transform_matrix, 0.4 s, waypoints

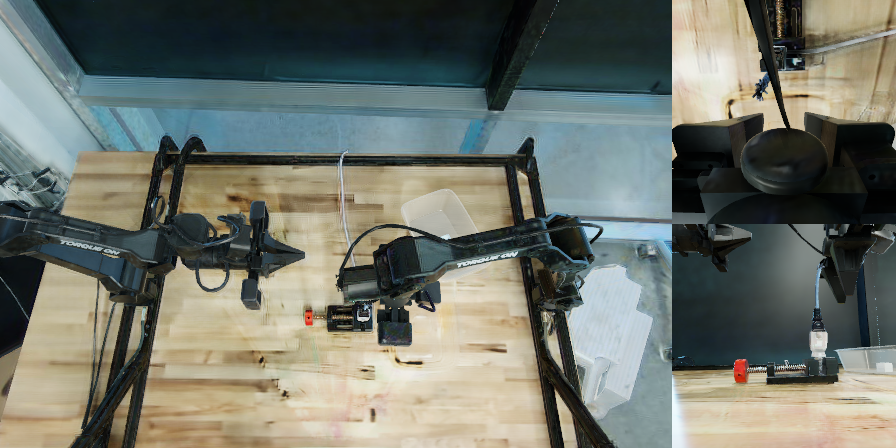R 371 51 143, 2 -3 -100, -2 -100 3, 37. Camera 472 299 1040, 1 -42 -91, -100 -2 0
matrix: 1.000 -0.020 0.016 0.371 -0.020 -0.999 -0.026 0.051 0.017 0.026 -1.000 0.143; gripper: 0.037

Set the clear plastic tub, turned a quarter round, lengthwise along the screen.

matrix: 0.899 -0.423 0.113 0.288 -0.432 -0.898 0.081 -0.027 0.067 -0.122 -0.990 0.138; gripper: 0.038
